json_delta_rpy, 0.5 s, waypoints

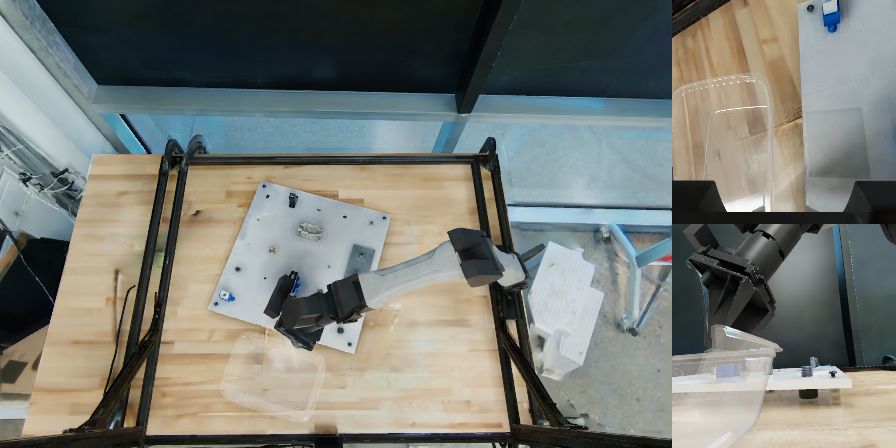R 525 154 71, 59 10 -80, -29 -90 -32, 34. Camera 448 294 1081, -1 -39 -92, -100 0 1

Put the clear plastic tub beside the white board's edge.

{"arm": {"position": {"x": -7.6, "y": -0.6, "z": 27.6}, "rotation": {"roll": -0.1, "pitch": -2.0, "yaw": 0.0}, "grip": 0.46}}
